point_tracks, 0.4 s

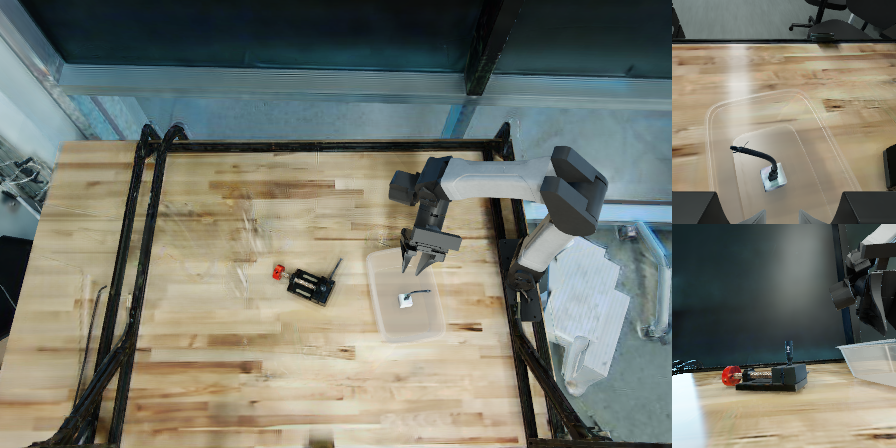R 165 100 1035, -23 95 22, -97 -22 -5, 28. Camera 1071, 1 -40 -92
0: (425.3, 217.6, 1.008)
1: (421.1, 271.5, 1.036)
2: (400.2, 266.8, 1.034)

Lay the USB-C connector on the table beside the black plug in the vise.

0: (412.3, 232.3, 1.037)
1: (416.6, 285.0, 1.059)
2: (394.7, 282.7, 1.060)
